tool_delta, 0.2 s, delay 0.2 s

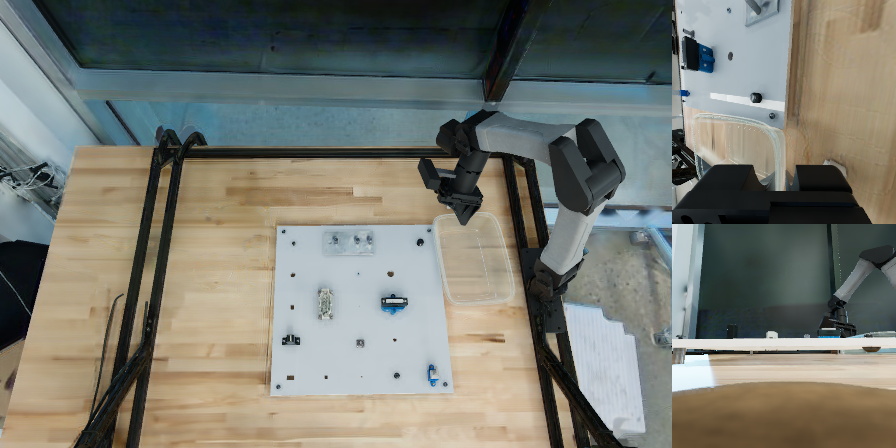R 316 1000 448, -21 85 -48, -7 48 88, 11. Camera 1040, 1 92 40, 100 -1 0

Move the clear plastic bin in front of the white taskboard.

R505496496497501499489
